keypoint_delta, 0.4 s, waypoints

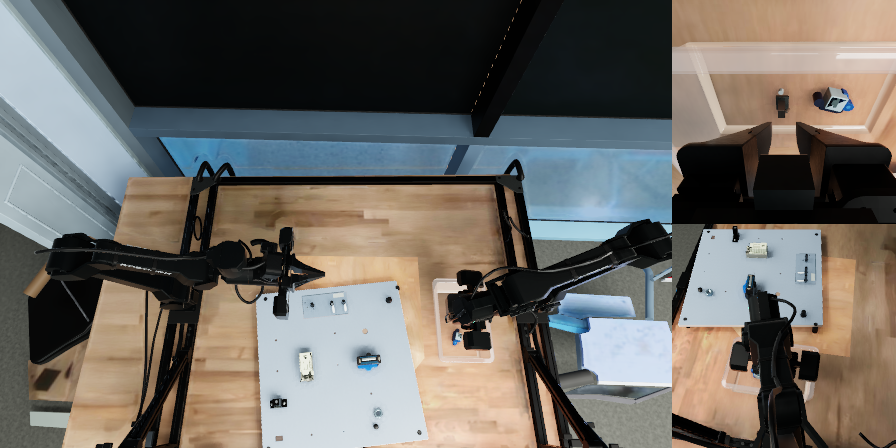R 298 1042 210, -29 96 1, -2 0 -100, 20. Camera 1089, -1 91 41, 100 1 0

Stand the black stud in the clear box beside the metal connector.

R470448506506502506503502497
